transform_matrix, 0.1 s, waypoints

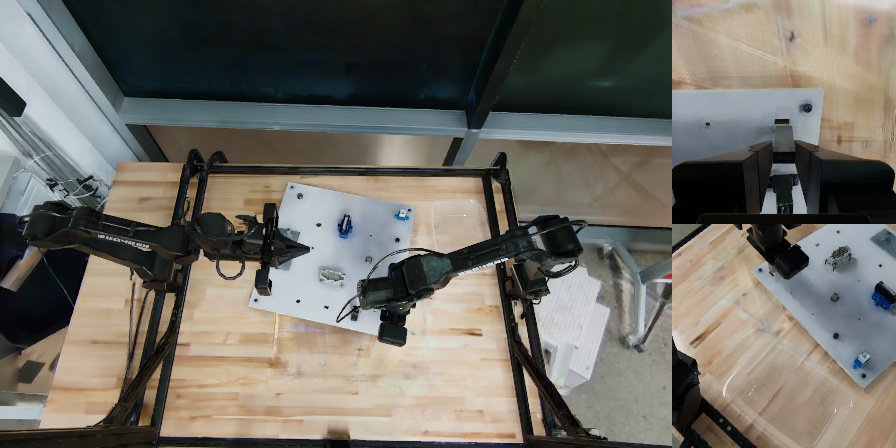R 347 86 85, 13 9 -99, 18 98 11, 16. Camera 473 314 1055, 1 -43 -90, -100 -3 0
matrix: -0.976 0.177 0.130 0.347 0.189 0.978 0.088 0.086 -0.112 0.110 -0.988 0.085; gripper: 0.016

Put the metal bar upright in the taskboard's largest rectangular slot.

matrix: -0.975 0.179 0.133 0.348 0.192 0.977 0.090 0.087 -0.114 0.114 -0.987 0.085; gripper: 0.000
